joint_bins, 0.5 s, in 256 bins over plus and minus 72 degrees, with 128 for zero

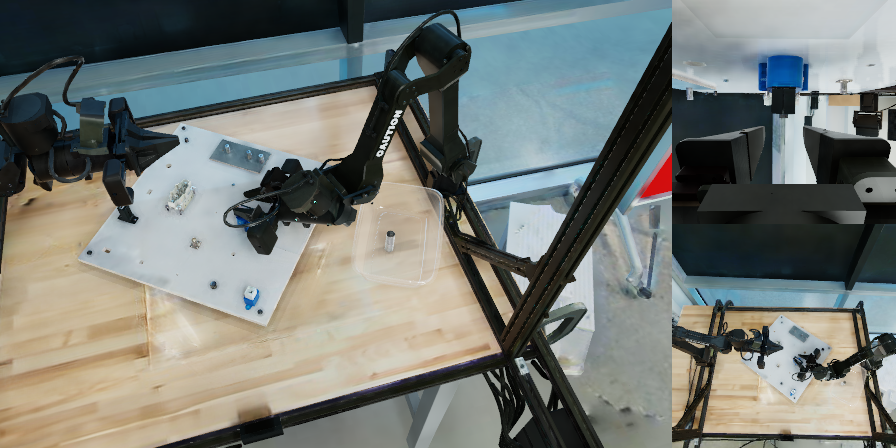R joints 18 102 35 39 50 22, 406 -3 90, 78 -54 -31, 57 82 -1, 36. Camera 410 657 892, -15 -57 -80, -96 26 0

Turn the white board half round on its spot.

126 135 128 135 126 127 110
